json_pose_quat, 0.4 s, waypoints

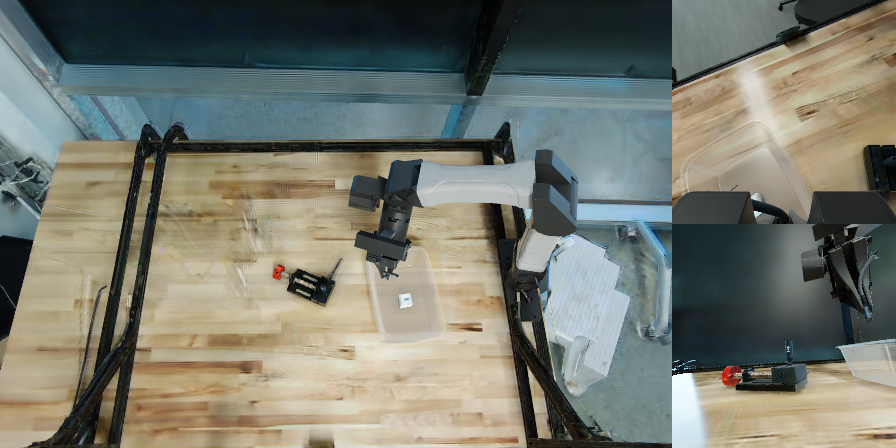R 323 19 124, 16 72 -67, 92 -36 -16, 9. Camera 441 313 1071, -1 -40 -92, -100 1 1
{"arm": {"position": [0.323, 0.019, 0.124], "rotation": [0.285, -0.773, -0.488, -0.286], "gripper": 0.009}}

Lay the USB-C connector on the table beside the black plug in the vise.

{"arm": {"position": [0.367, -0.003, 0.125], "rotation": [0.305, -0.920, -0.191, -0.156], "gripper": 0.000}}
